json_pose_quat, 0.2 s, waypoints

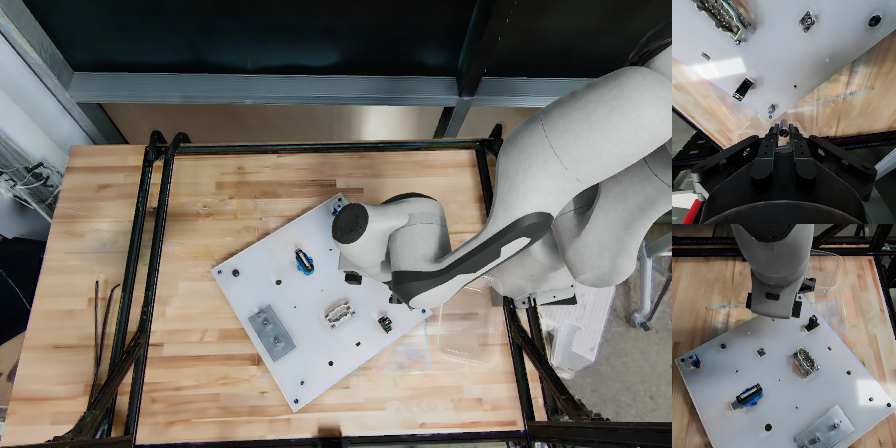R 286 57 134, -43 4 -90, -18 -98 4, 15. Camera 468 318 1062, -3 -40 -92, -100 3 2
{"arm": {"position": [0.286, 0.057, 0.134], "rotation": [0.001, -0.970, 0.094, 0.224], "gripper": 0.015}}

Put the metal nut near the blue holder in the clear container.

{"arm": {"position": [0.171, 0.082, 0.132], "rotation": [0.003, -0.951, 0.013, 0.308], "gripper": 0.000}}
